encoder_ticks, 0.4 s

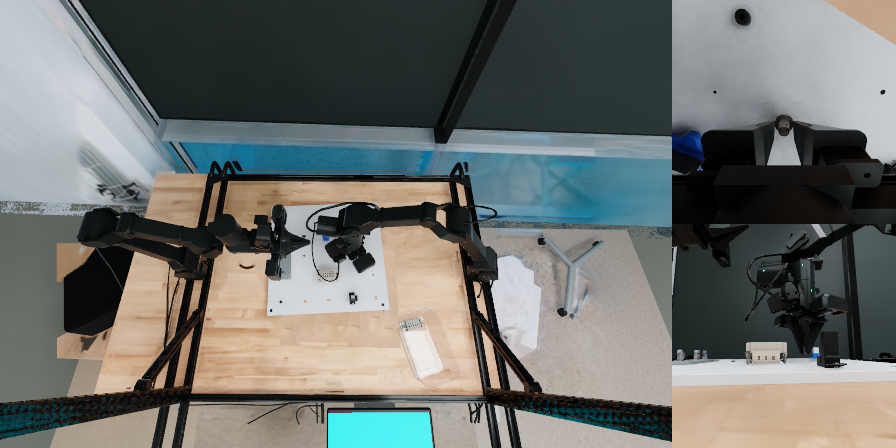R joints -8 126 100 -64 0 -38, 416 -58 58, 0 0 -100, -51 86 0, 17. Camera 463 303 1044, 0 -42 -91, -100 -2 0
1960,3484,3189,1314,2048,1613,17

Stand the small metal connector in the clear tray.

1959,3470,3240,1248,2048,1613,0
